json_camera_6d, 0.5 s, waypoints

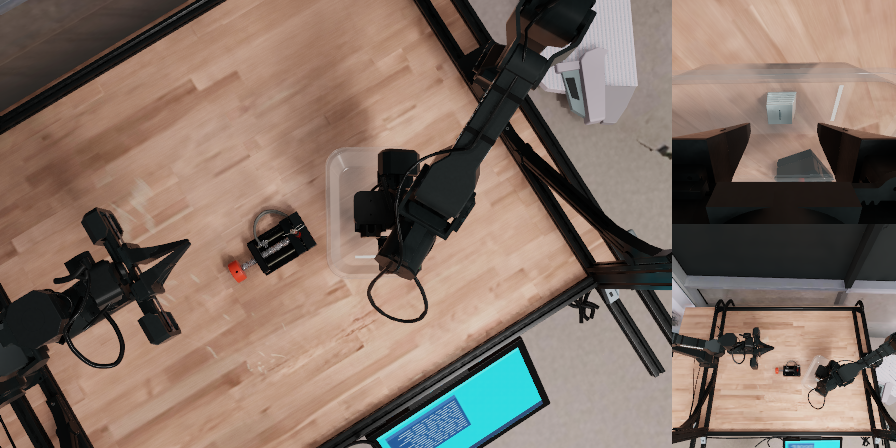R 73 -12 1130, -34 9 94, 1 100 -9, 62. Camera 1180, 0 -8 -100
{"arm": {"position": [0.073, -0.012, 1.130], "rotation": [0.941, 0.026, 0.339, 0.006, 0.996, -0.093], "gripper": 0.062}}

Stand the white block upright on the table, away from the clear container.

{"arm": {"position": [0.065, -0.010, 1.168], "rotation": [0.980, 0.007, 0.198, 0.010, 0.996, -0.087], "gripper": 0.022}}
